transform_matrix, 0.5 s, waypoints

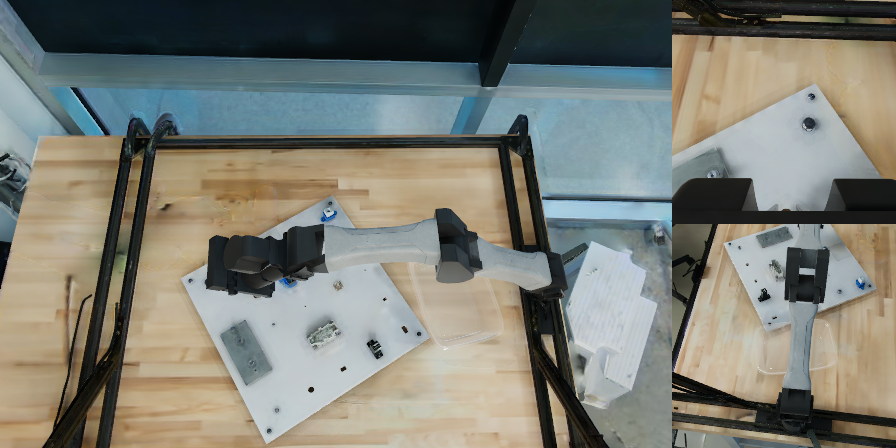R 614 19 80, 64 2 -77, 4 -100 1, 13. Camera 451 300 1072, -1 -39 -92, -100 0 1
matrix: 0.767 0.036 0.640 0.614 0.031 -0.999 0.019 0.019 0.640 0.006 -0.768 0.080; gripper: 0.013

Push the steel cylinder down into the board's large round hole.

matrix: 0.708 0.036 0.705 0.612 0.029 -0.999 0.022 0.019 0.706 0.005 -0.709 0.085; gripper: 0.000
